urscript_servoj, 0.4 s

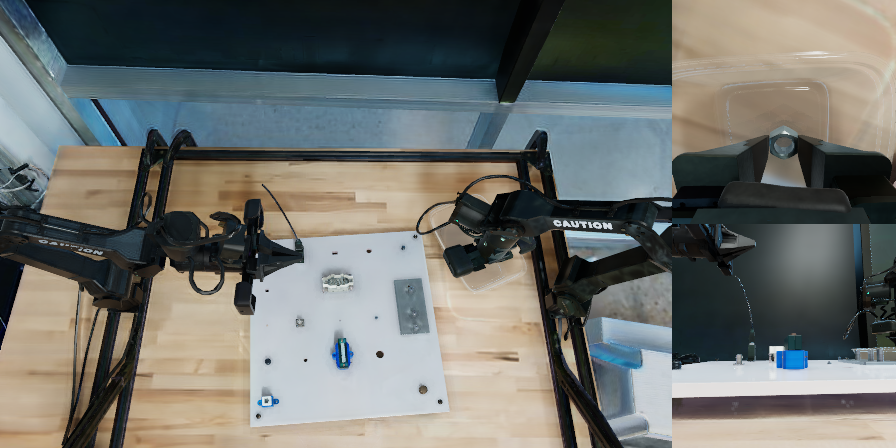R joints -30 74 34 -47 0 40, 162 -90 30, 3 -1 -100, 94 35 3, 23. Camera 480 297 1044, -1 -43 -90, -100 1 1
servoj([-0.5202, 1.2964, 0.5988, -0.8153, -0.0075, 0.6945])
rq_move(181)

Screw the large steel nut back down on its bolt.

servoj([-0.3480, 1.2190, 0.8249, -1.1424, -0.0040, 0.7581])
rq_move(255)
